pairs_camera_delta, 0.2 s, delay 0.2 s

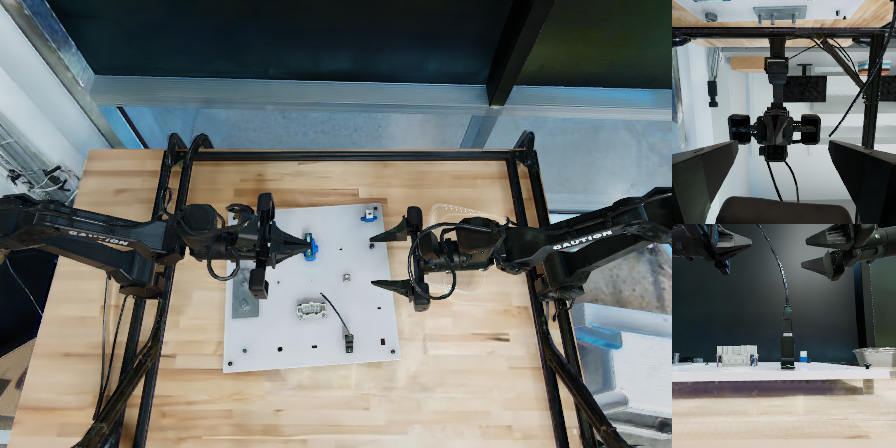R 75 68 839, -99 7 13, 1 90 -43, 80. Camera 1036, 0 -42 -91

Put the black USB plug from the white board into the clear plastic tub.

position x=-4 y=+83 z=+45 rotation rx=+0.5 ry=+10.6 rz=-7.1
